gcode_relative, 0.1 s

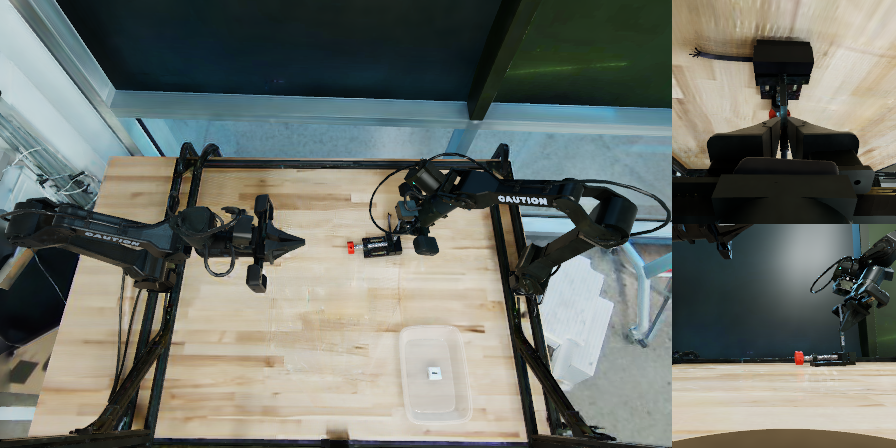R 315 -118 98, 54 11 -83, -16 99 2, 6. Camera 474 297 1031, 0 -42 -91, -100 0 0

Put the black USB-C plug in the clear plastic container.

G91 G1 X0.0 Y0.0 Z0.0 A0.1 B0.0 C-0.2 S0.0
